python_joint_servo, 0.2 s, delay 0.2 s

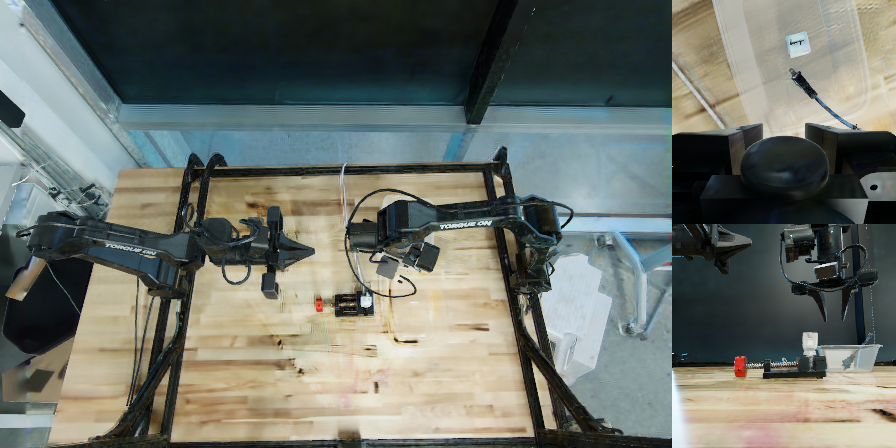R joints -3 110 93 -77 12 -68, 343 -56 131, -8 -21 -98, -91 41 -1, 36. Camera 479 300 1034, 1 -43 -90, -100 1 -1
arm.servo_j([-0.048, 1.923, 1.630, -1.348, 0.217, -1.192])
arm.gripper.move(0.036)

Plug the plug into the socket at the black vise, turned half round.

arm.servo_j([-0.174, 1.838, 1.452, -1.232, 0.091, -1.634])
